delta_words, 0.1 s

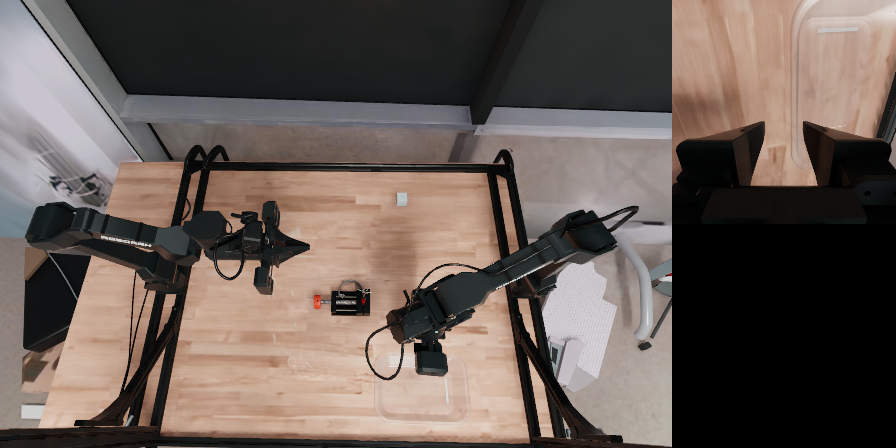R 181 946 161, -9 97 -21, -6 -22 -97, 35. Camera 1042, -1 90 44, 100 1 0

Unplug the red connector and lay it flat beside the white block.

R left 20 up 1 away 22 tipaway 7 cw 8 tipleft 12 open 1
